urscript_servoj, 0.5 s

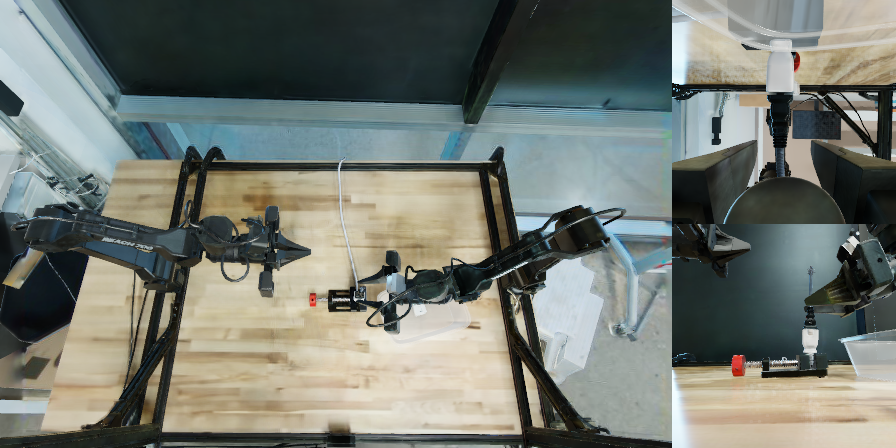R joints 15 93 29 44 18 5, 414 54 118, 95 -7 -32, 7 100 -1, 43. Camera 473 294 1029, 0 -42 -91, -100 -1 0
servoj([0.2593, 1.6184, 0.5141, 0.7598, 0.3182, 0.0914])
rq_move(118)

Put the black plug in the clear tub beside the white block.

servoj([0.2587, 1.7008, 0.4924, 0.8629, 0.3162, 0.0945])
